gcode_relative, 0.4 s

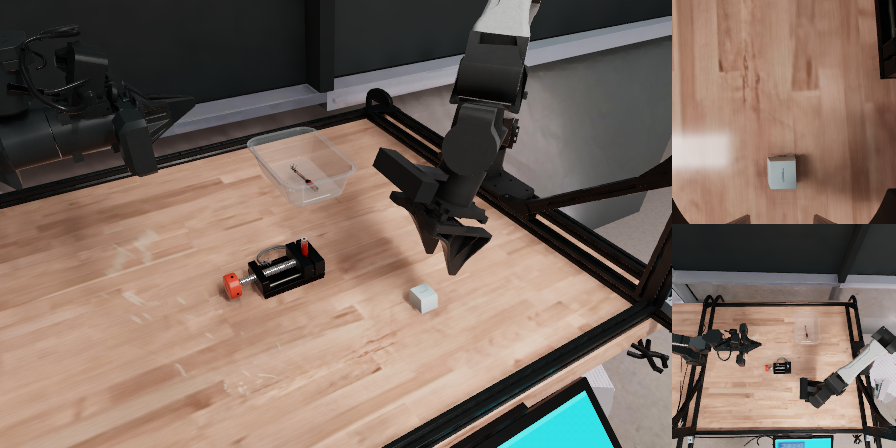R 277 205 77, 38 0 -92, -6 -100 -2, 49. Camera 694 614 541, -41 -69 -59, -86 50 1

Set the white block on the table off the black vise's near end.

G91 G1 X1.4 Y-2.1 Z-0.2 A0.1 B-0.1 C-0.5 S49.4
